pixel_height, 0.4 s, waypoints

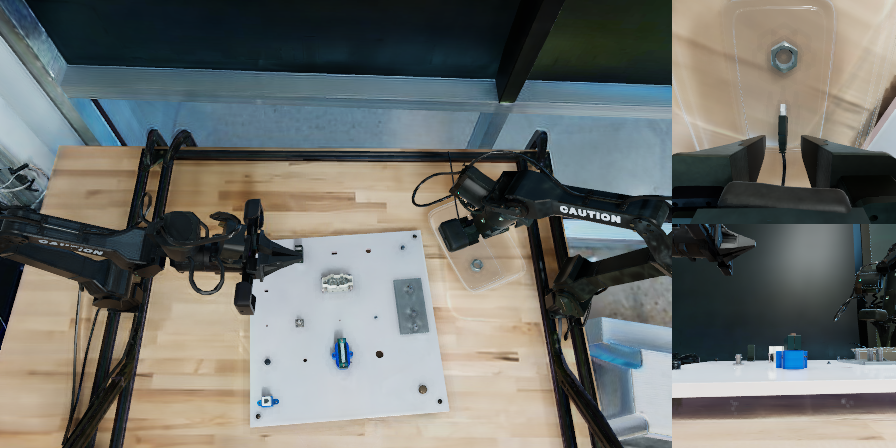R 298 975 442, -9 98 17, -93 -2 -37, 29. Camera 1044, 0 90 43, 100 -1 0

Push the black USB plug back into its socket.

R465235030503499499499
